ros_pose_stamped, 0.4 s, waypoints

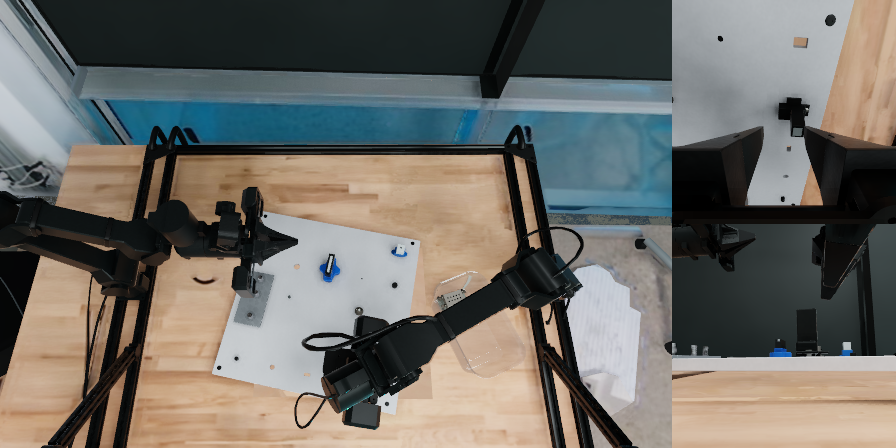R 424 202 100, 25 -4 -97, 13 99 -1, 33. Camera 456 316 1024, 1 -42 -91, -100 -2 0
pose: {position: {x: 0.4238, y: 0.2021, z: 0.1004}, orientation: {x: 0.064, y: 0.990, z: -0.013, w: 0.127}}
gripper: {position: 0.0334}

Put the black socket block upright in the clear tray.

pose: {position: {x: 0.4468, y: 0.2134, z: 0.0950}, orientation: {x: 0.073, y: 0.988, z: -0.011, w: 0.137}}
gripper: {position: 0.0330}
